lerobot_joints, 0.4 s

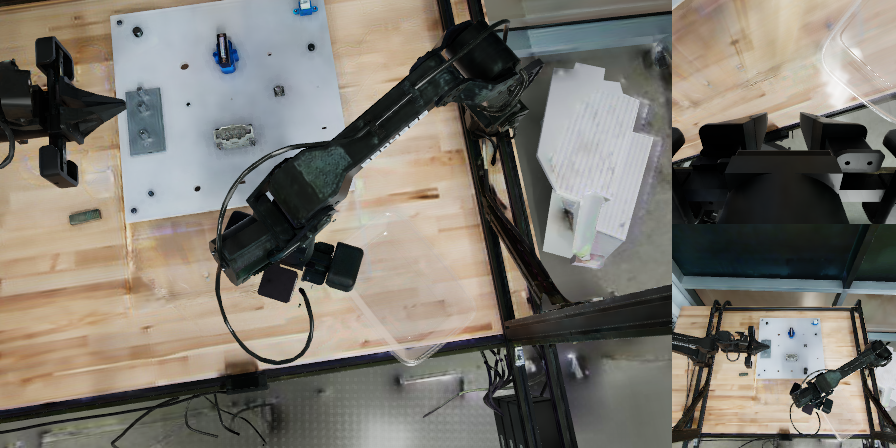R joints 29 111 95 -60 -8 -35, 358 226 129, 13 24 -96, -90 43 -2, 35. Camera 310 355 983, -3 -21 -98, -99 14 0
{"j1.pos": 29.2, "j2.pos": 111.2, "j3.pos": 94.6, "j4.pos": -59.8, "j5.pos": -8.1, "j6.pos": -34.7, "grip.pos": 44}

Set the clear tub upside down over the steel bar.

{"j1.pos": 39.2, "j2.pos": 124.9, "j3.pos": 116.0, "j4.pos": -85.6, "j5.pos": -6.3, "j6.pos": -49.6, "grip.pos": 45}
